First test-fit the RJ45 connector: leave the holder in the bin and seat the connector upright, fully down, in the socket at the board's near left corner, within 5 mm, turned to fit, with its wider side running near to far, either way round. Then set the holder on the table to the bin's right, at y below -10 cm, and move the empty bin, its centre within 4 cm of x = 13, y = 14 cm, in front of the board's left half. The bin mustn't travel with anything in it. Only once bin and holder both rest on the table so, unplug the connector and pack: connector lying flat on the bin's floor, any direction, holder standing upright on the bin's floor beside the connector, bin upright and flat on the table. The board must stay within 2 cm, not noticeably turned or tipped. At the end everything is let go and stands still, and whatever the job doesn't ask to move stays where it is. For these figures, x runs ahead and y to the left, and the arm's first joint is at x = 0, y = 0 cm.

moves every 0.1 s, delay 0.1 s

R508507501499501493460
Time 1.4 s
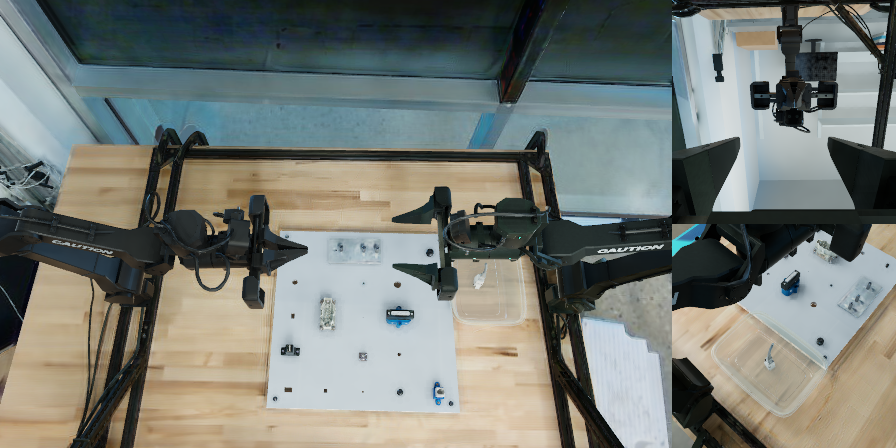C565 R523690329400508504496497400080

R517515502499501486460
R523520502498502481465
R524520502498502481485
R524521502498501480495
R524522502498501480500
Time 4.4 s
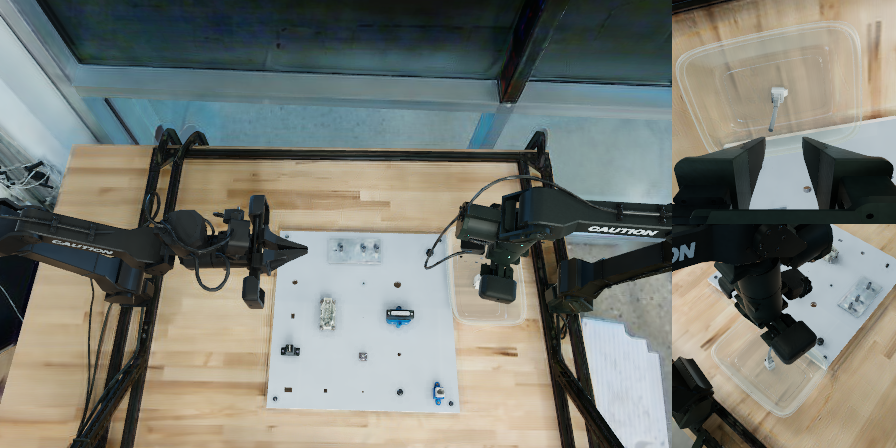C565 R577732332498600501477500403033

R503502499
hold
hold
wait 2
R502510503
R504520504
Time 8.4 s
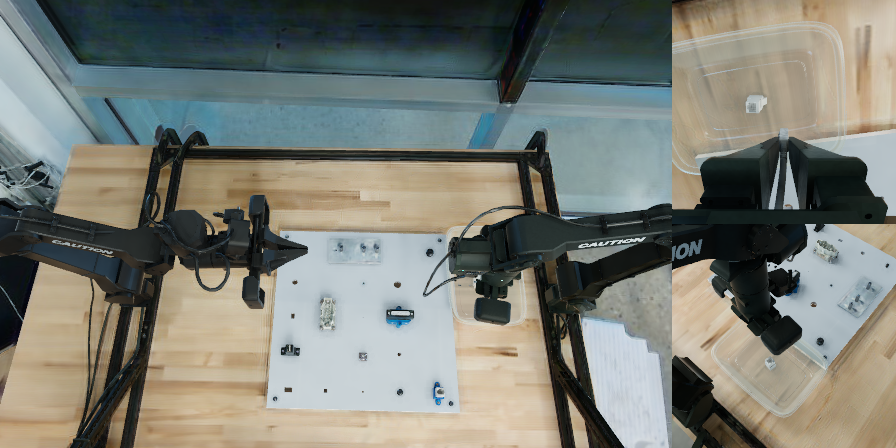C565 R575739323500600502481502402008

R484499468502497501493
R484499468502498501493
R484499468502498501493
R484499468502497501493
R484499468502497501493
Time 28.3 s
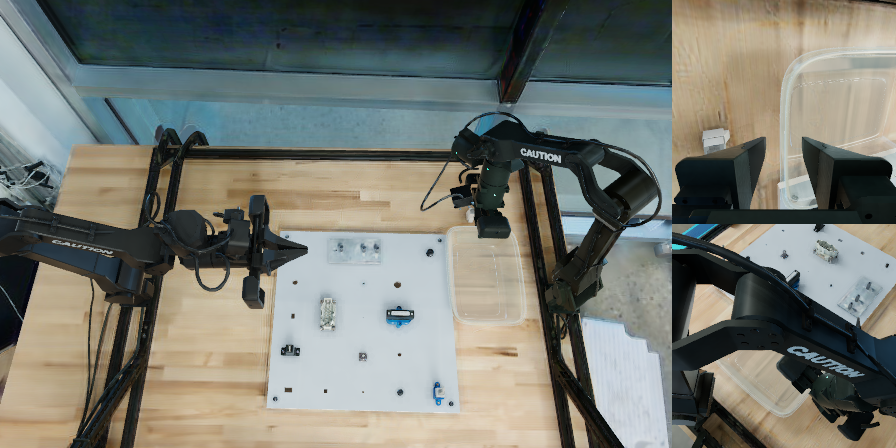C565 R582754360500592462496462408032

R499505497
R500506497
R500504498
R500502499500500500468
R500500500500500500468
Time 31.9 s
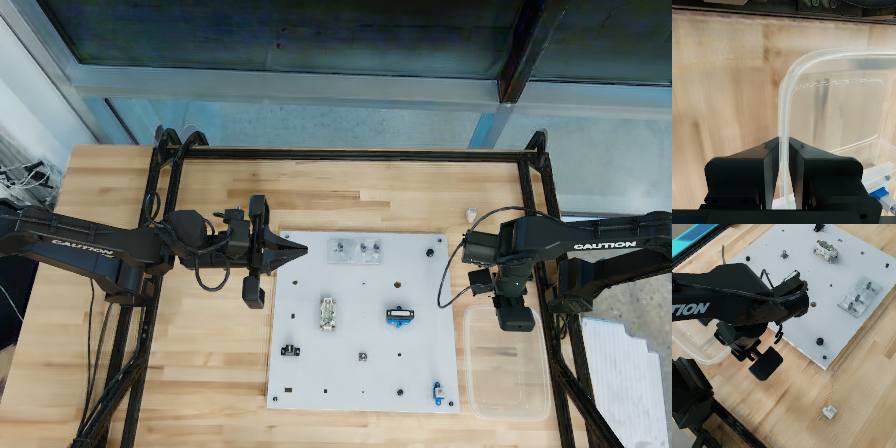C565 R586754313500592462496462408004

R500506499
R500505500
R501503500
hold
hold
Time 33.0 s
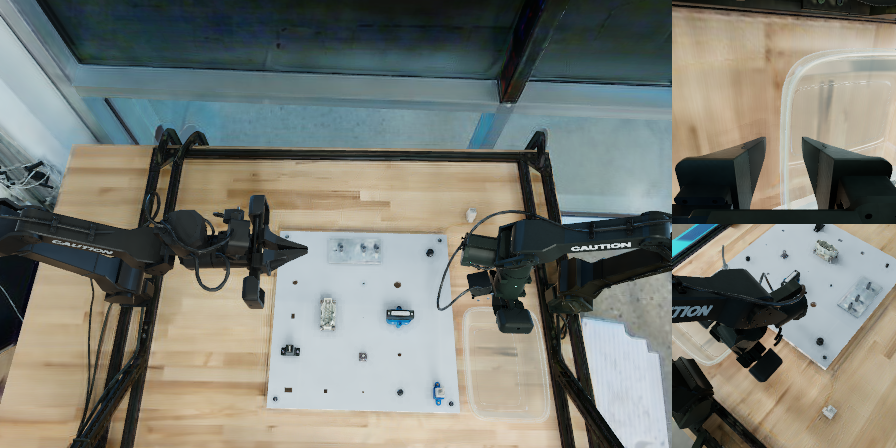C565 R586756313500592462496462408032

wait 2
R501489504
R500478509
R496473505497496504500
R490474500494492510500
R487481493493489513500
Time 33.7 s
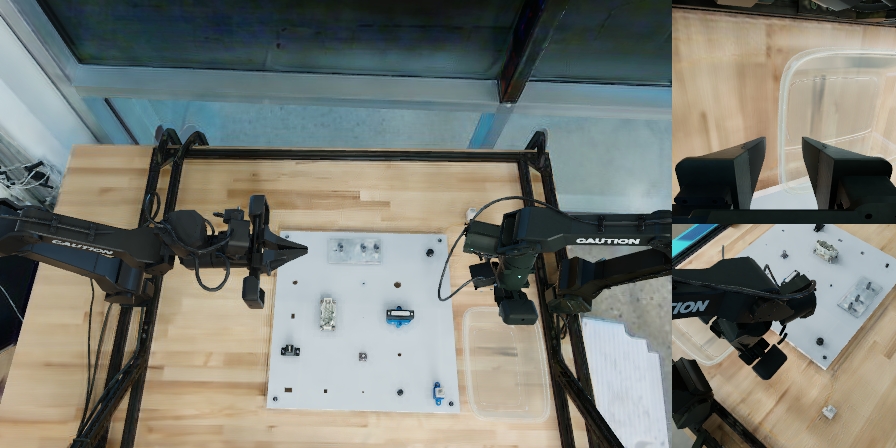C565 R585748315498591459500459409032

R487487490493488513500
R487491488493487514500
R487491488492487514500
R487492488492487514500
R486492488493488514500
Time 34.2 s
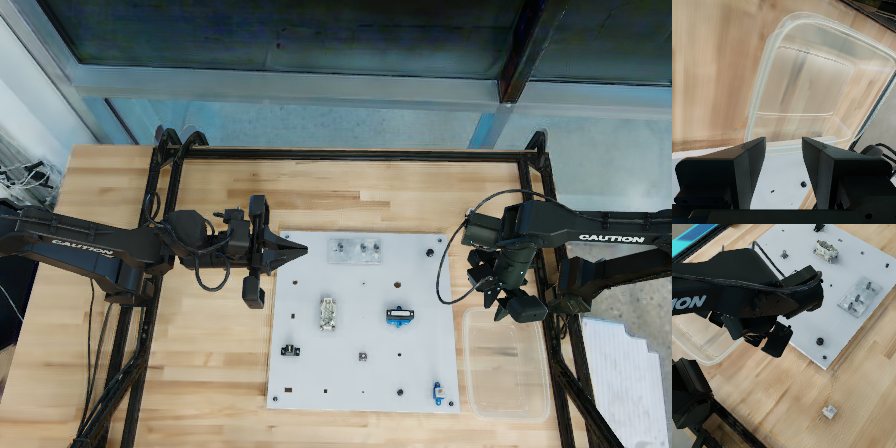C565 R578742310487583446529452417032

R486494487493488514500
R487495486493487513500
R487496486492487513500
R486497486492487514500
R486497486493488514500
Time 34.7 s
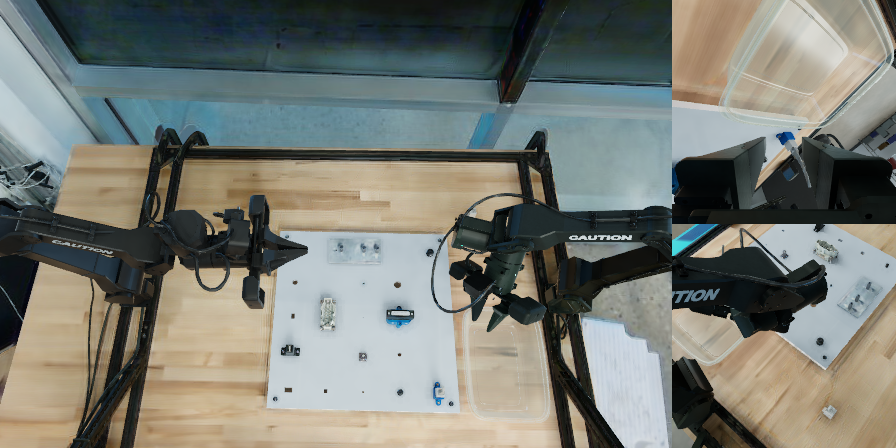C565 R571739303481572433557453433032

R486499485493488514500
R487500484493487513500
R487501483492487513500
R486502483492487514500
R486503483493488514500
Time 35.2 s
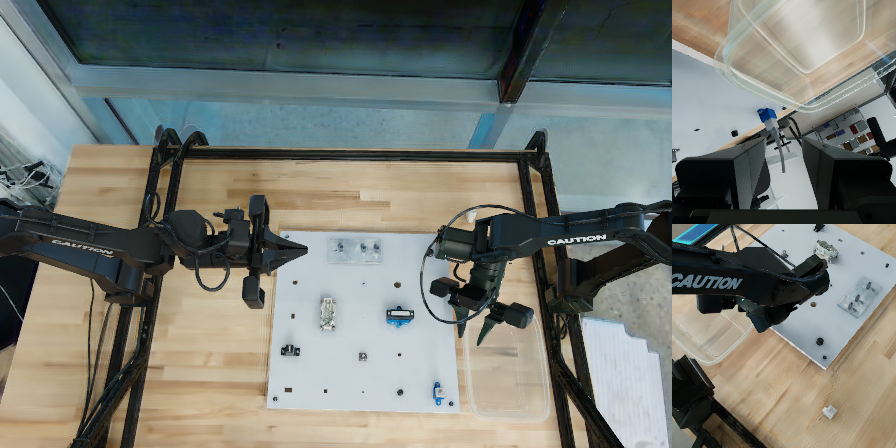C565 R563739295481558421580462454032

R486503483493488514500
R486502483493488514500
R486502483492487514500
R487502484493488513500
R492501490496492508500
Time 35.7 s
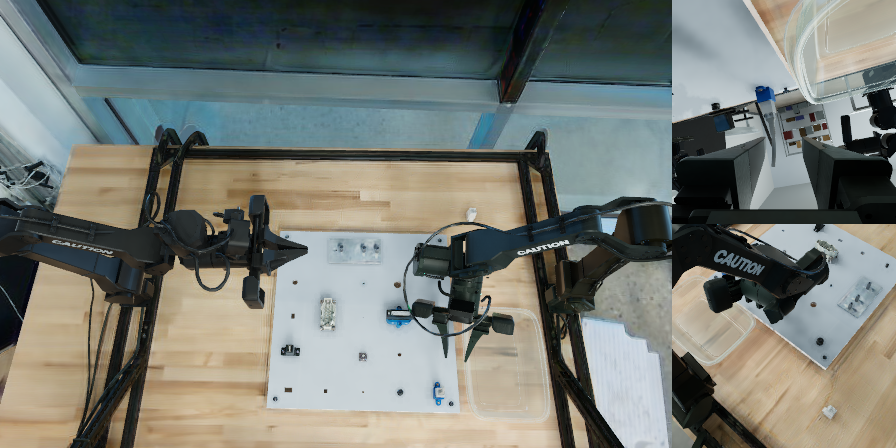C565 R556740287487544411595480476032

R493501492497494507500
R493502492496494507500
R493502491496493507500
R494501493497495506500
R497500496498497503500
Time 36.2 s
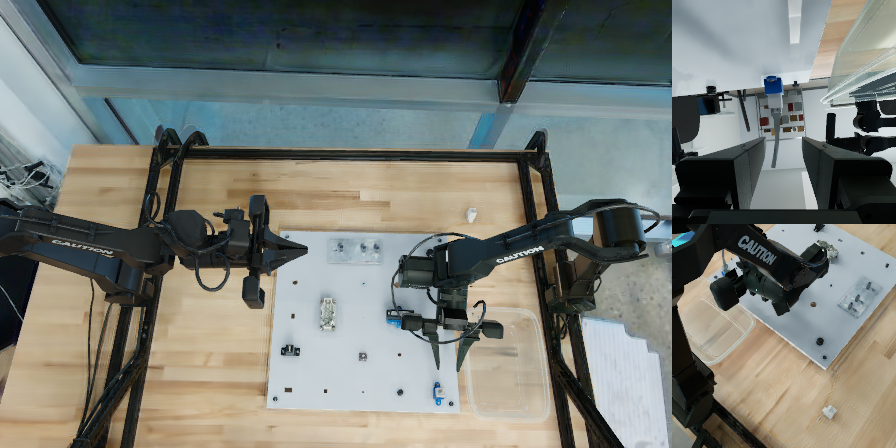C565 R552741282492537407599491489032

R498501497498498502500
R497501496498497503500
R497501495498496504500
R496501495498496504500
R496501496498497503500
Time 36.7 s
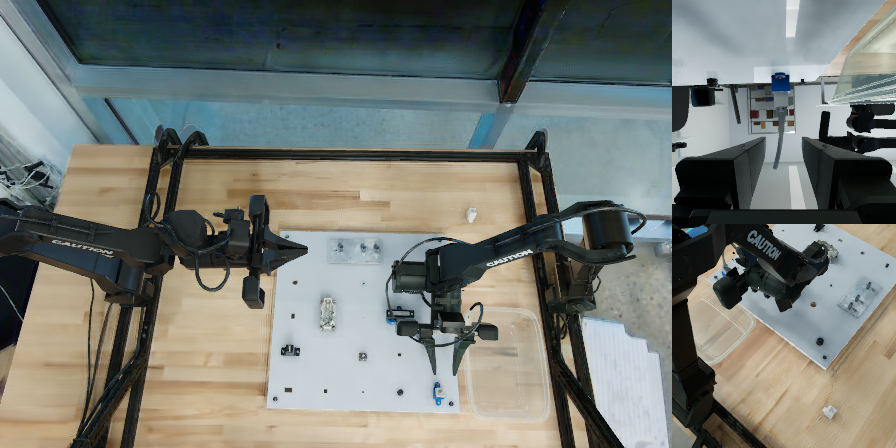C565 R550741280495533406600497494032

R498501498
hold
hold
hold
R500502494
R500504489
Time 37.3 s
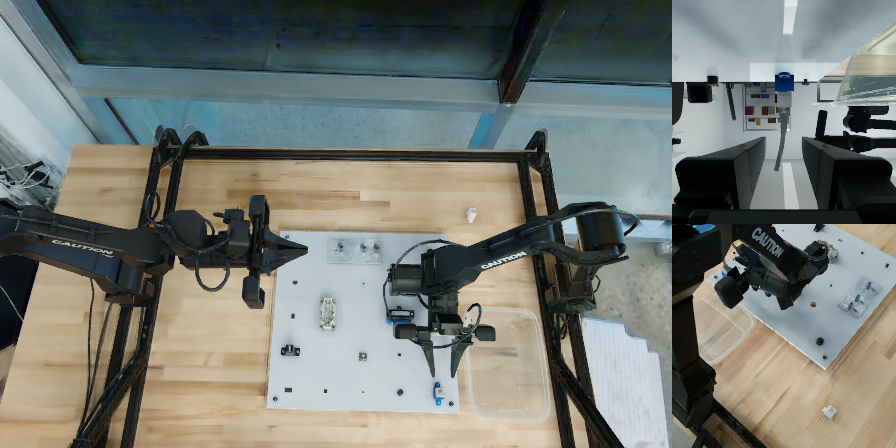C565 R550741279497532405600499496032

R500503492
R500502493
R500502493
R500503492
R499503495
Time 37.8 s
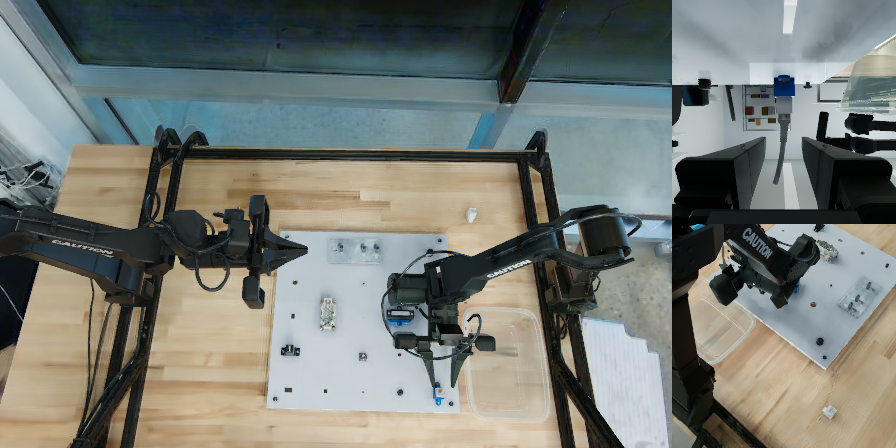C565 R550743275497532405600499496032

R500502495
R500502495
R500502494
R500501494
R500501497500500500468
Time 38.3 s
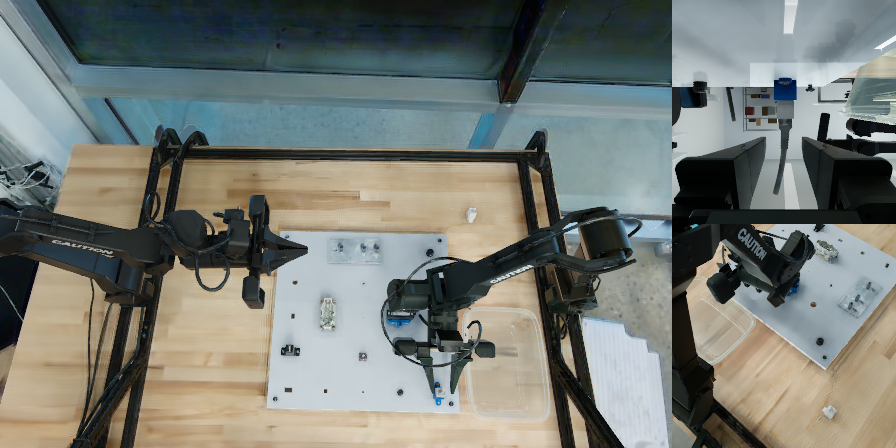C565 R549744272497532405600499496032

R500501500500500501468
R500500501500500501481
R500500500500500500494
R500500500500500500494
R500500500500500500494
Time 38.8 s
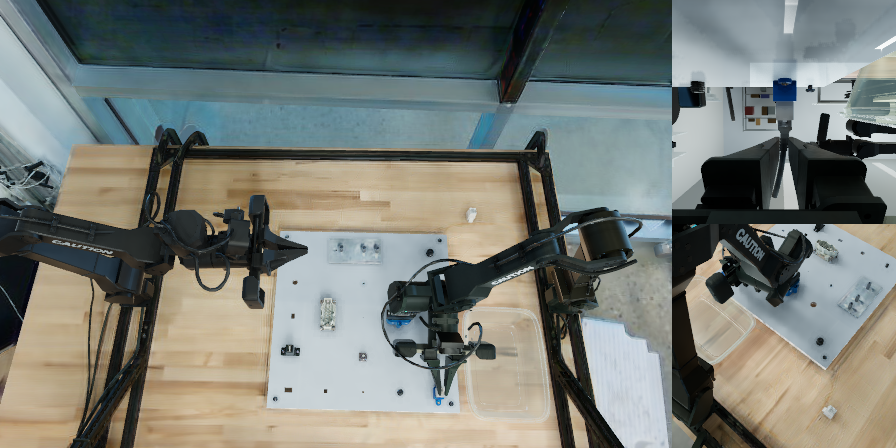C565 R550744272497532405600500496007

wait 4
R500491500
R500482500
R504483502506500500494
R509488504512500500494
R513496507518500500494
R514500508520501499494
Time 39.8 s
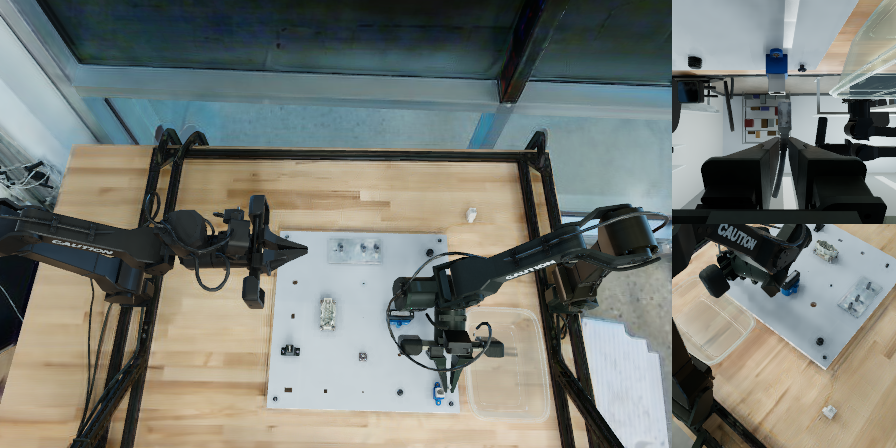C565 R552738273497542409600499496007

R514502508520501500494
R514501508520500500494
R514502508520500499494
R514502508521501499494
R514502508521501500494
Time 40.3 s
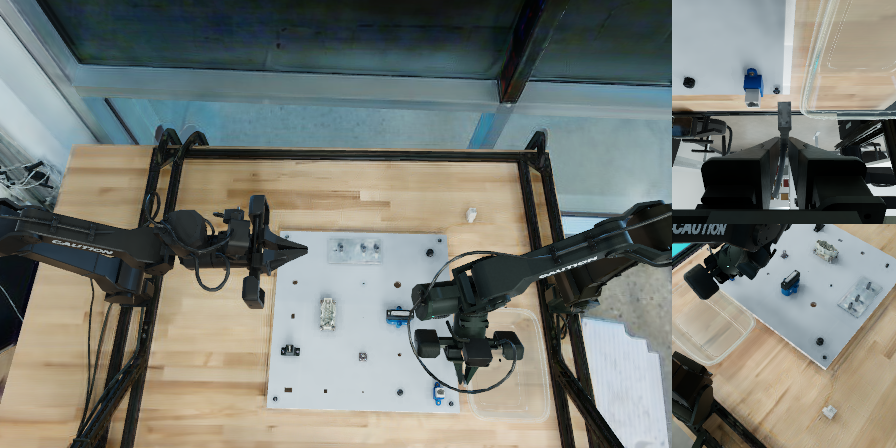C565 R559739277498571430600499496007

R514501509520500500494
R514501509520500500494
R514502509521501499494
R514503508520501499494
R514504508520501500494
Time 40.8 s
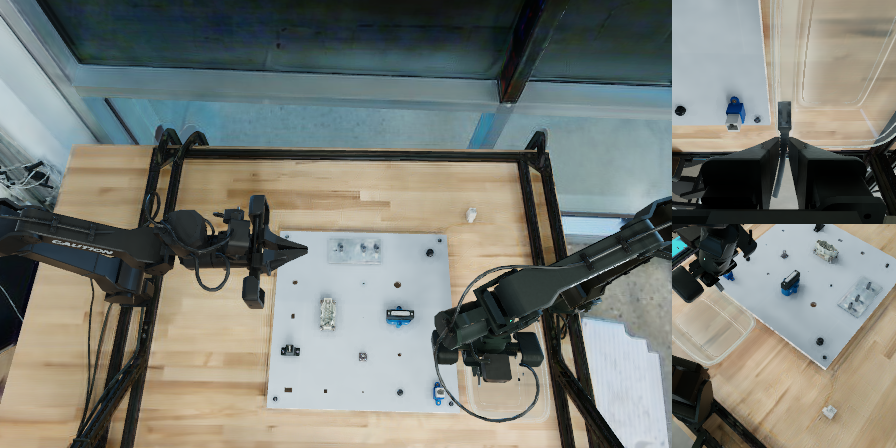C565 R566739282499591459600499495007

R514508508520500500494
R514511509521500500494
R514519509521501499494
R514526508520501499494
R512529506517500499494
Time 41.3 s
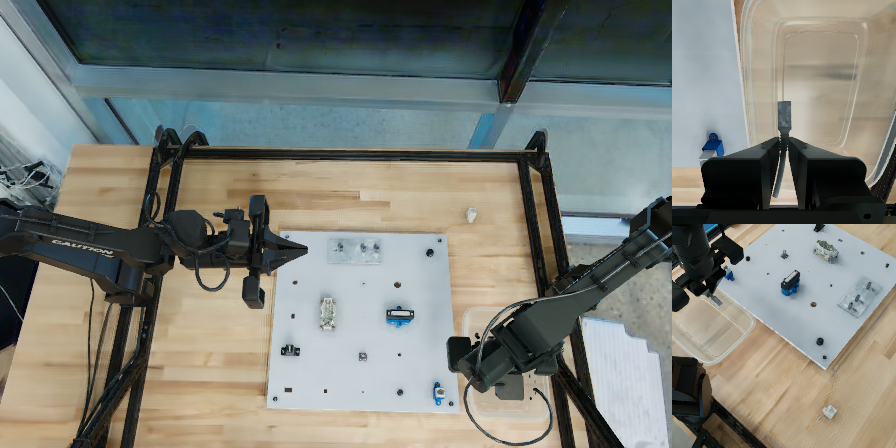C565 R574745286500600494600500495007

R509527505513500500494
R507522503509500500494
R505517503507500500494
R504513501506500500494
R503512501505500500494
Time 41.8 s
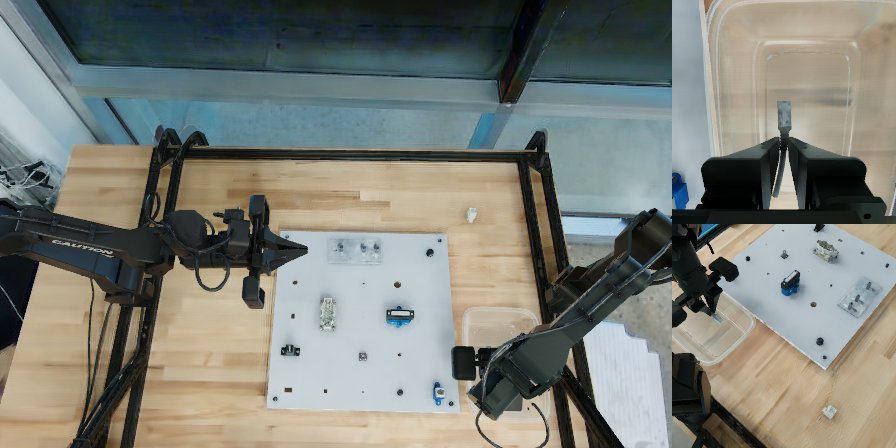C565 R578756288501599513600500495007

R502510501504500500494
R502508501
R502506501502500499494
R501506500
R500506500
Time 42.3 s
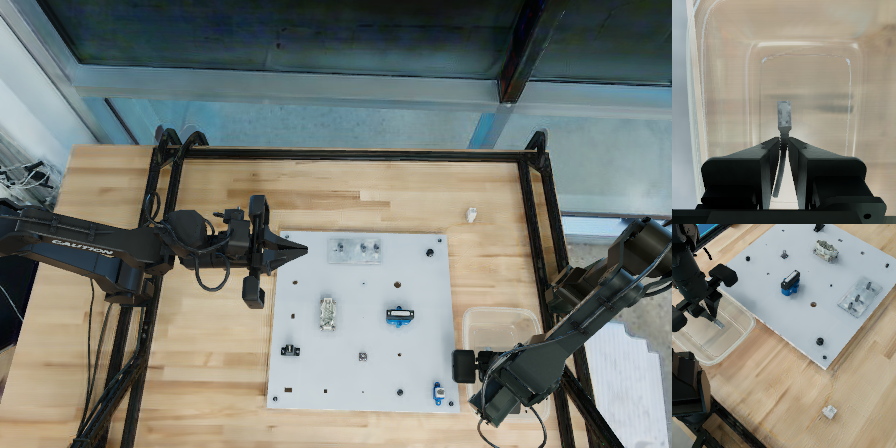C565 R579760289501598518600499495007

R500506500
R501506500
R500504500
hold
hold
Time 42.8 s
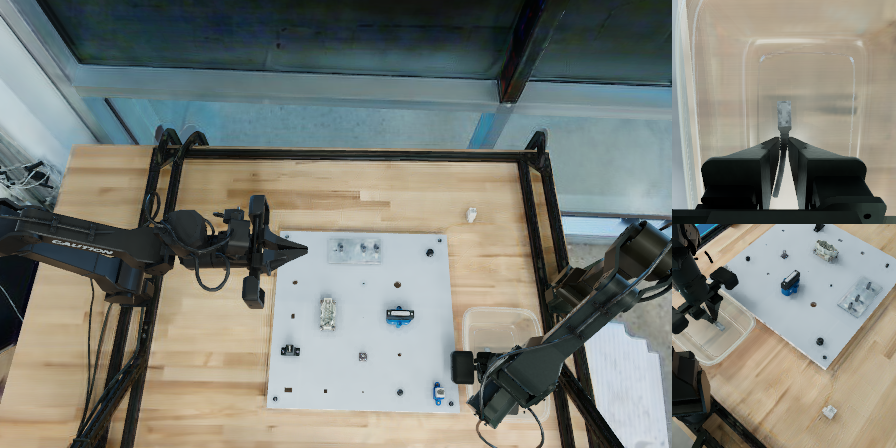C565 R579763289501598518600499495007

hold
R501500500500500500518
R500500500500500500518
R500500500500500500514
hold
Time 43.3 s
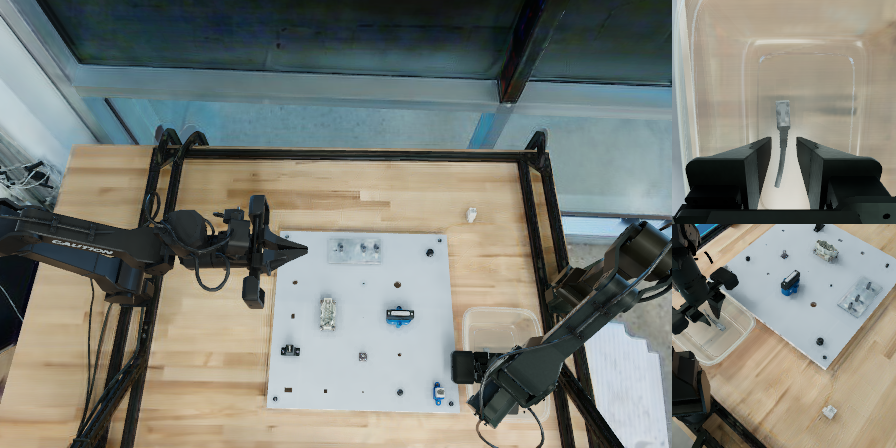C565 R579763289502598518600499495023

hold
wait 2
R500487500
R500475500
R500459503500502500500
R501450505500503500500
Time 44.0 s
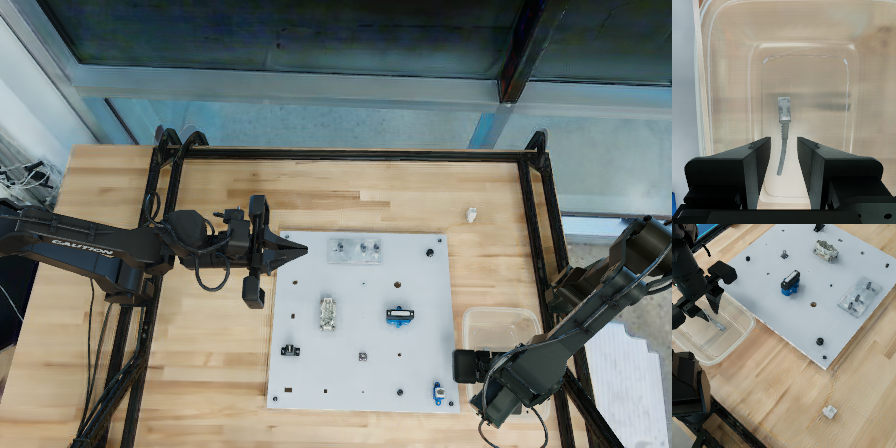C565 R578756288501598518600500495023

R500461518499510501513
R500478529498517502513
R499493535498521502507
R500498535498520502500
R500500535498520502500
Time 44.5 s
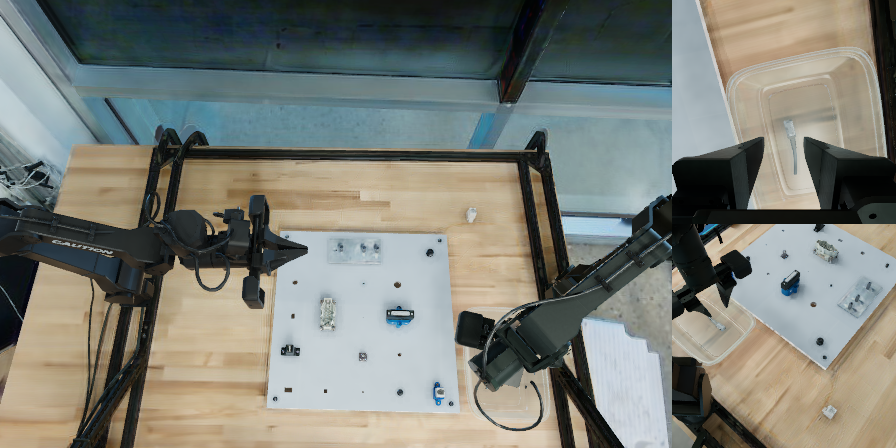C565 R578743300503599516596502471035

R500500534498520502500
R499500534498521501500
R499500534498521501500
R499500535499520502500
R499500534499520502500
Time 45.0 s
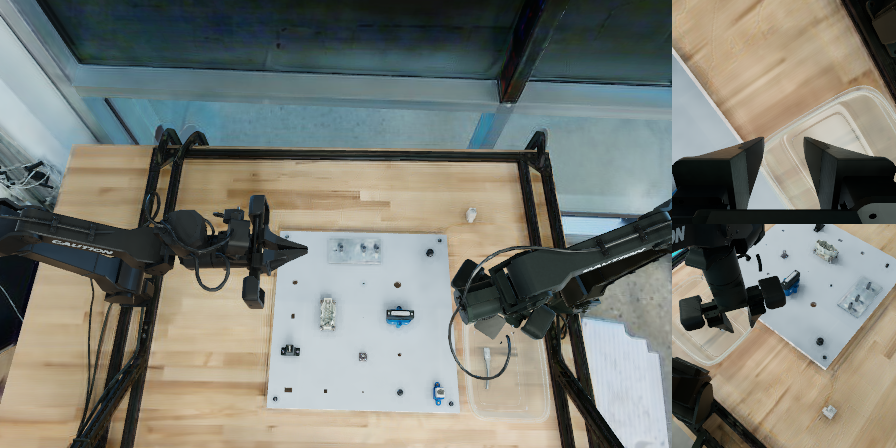C565 R579743318505599511579503439035

R499500534498520502500
R499500535498520502500
R499500534498520502500
R499500534498520502500
R499500534498520502500
